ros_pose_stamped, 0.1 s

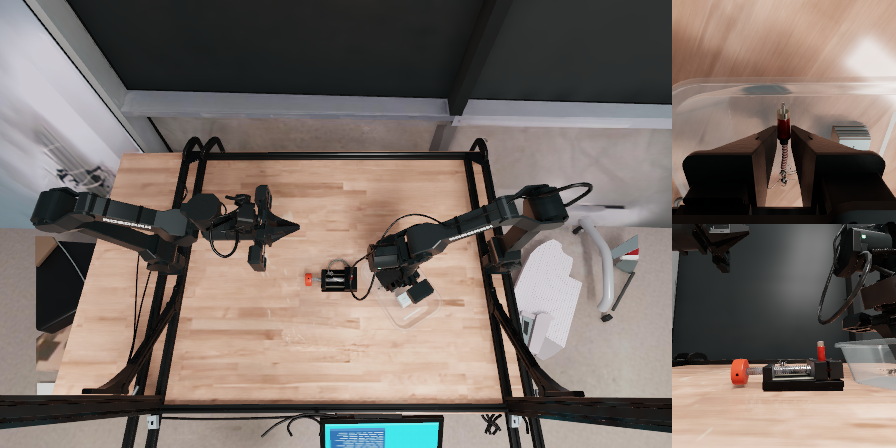R 280 42 29, 6 3 -100, -52 85 0, 10. Camera 452 344 1028, 0 -42 -91, -100 -1 0
pose: {position: {x: 0.2797, y: 0.0423, z: 0.0289}, orientation: {x: -0.269, y: 0.962, z: 0.007, w: 0.033}}
gripper: {position: 0.0104}

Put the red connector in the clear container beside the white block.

pose: {position: {x: 0.2793, y: 0.0427, z: 0.0220}, orientation: {x: -0.268, y: 0.963, z: 0.007, w: 0.032}}
gripper: {position: 0.0000}
